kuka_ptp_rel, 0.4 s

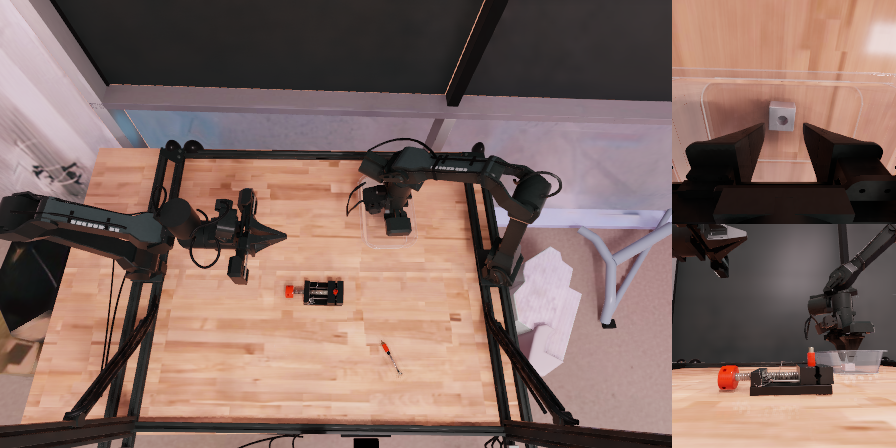R joints -31 105 69 -55 0 -35, 270 -165 39, -1 0 -100, -6 100 0, 40. Camera 463 308 1017, -4 -41 -91, -100 0 5

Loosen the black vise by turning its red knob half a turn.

PTP_REL {A1 9.97, A2 -4.32, A3 5.73, A4 -4.56, A5 2.37, A6 9.70}
GRIP(47.8)
